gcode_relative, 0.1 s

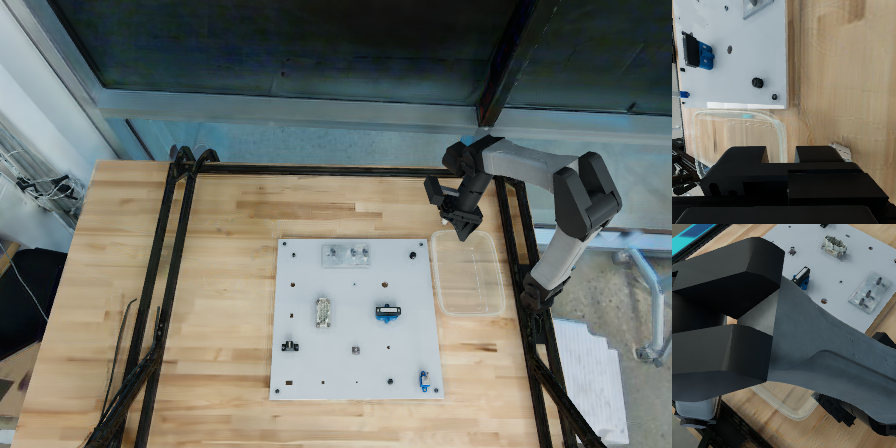R 159 -158 44, 25 45 -86, 1 -88 -47, 5. Camera 499 298 1039, -1 -44 -90, -100 -1 2

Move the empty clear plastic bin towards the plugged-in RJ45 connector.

G91 G1 X0.0 Y0.0 Z0.0 A-0.1 B-0.1 C0.1 S0.0
